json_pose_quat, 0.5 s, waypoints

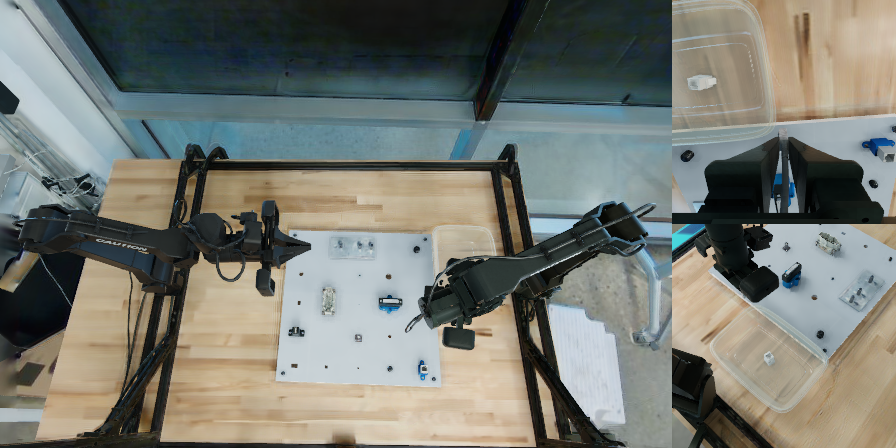R 220 78 112, 0 -6 -100, 13 99 -6, 8. Camera 469 298 1038, 2 -42 -91, -100 -2 -1
{"arm": {"position": [0.220, 0.078, 0.112], "rotation": [0.003, 0.065, 0.997, -0.032], "gripper": 0.008}}

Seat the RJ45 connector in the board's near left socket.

{"arm": {"position": [0.267, 0.172, 0.112], "rotation": [0.013, 0.021, 0.998, -0.056], "gripper": 0.000}}
